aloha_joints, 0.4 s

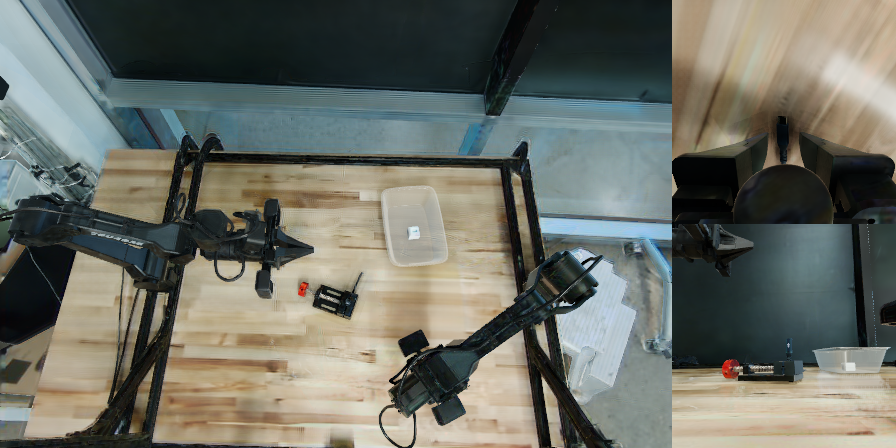R joints 37 115 73 -50 0 10, 280 209 18, -1 0 -100, -45 89 0, 28. Camera 471 300 1057, 2 -41 -91, -100 -3 -1
[0.641, 2.003, 1.282, -0.865, 0.000, 0.174, 0.36]

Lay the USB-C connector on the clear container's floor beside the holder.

[0.641, 2.013, 1.274, -0.847, 0.000, 0.174, 0.28]
